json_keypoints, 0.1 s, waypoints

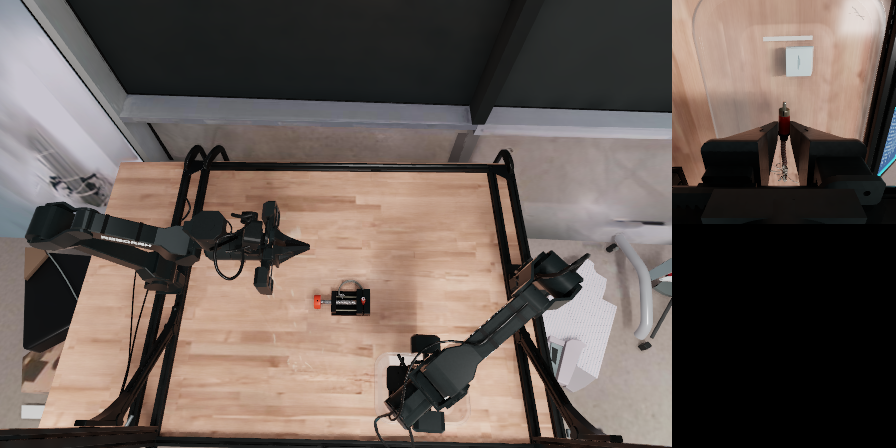R 286 247 77, 0 0 -100, 3 100 0, 10. Camera 461 326 1042, 2 -44 -90, -100 -3 -1
{"arm": {"points": [285.9, 247.2, 197.0, 285.4, 231.7, 77.0, 286.3, 262.0, 76.9]}}

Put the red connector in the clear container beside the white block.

{"arm": {"points": [287.5, 247.1, 146.8, 285.8, 235.9, 26.9, 286.6, 255.9, 26.7]}}
